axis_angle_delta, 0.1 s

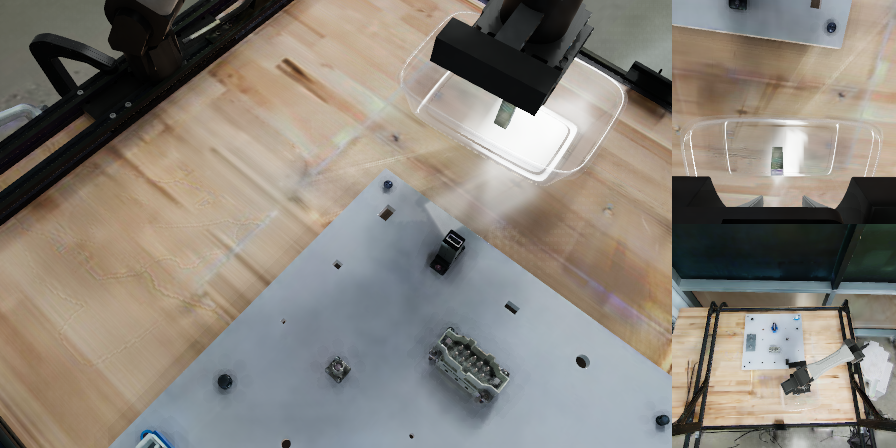R 350 212 101, -3 -2 -100, -99 -13 4, 38. Camera 481 -209 537, -30 33 -89, 74 67 -1

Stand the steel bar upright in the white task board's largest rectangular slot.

position: 0.6 0.2 -2.4; rotation: 0.26 -0.77 -0.58 1.8; gripper: 3.8
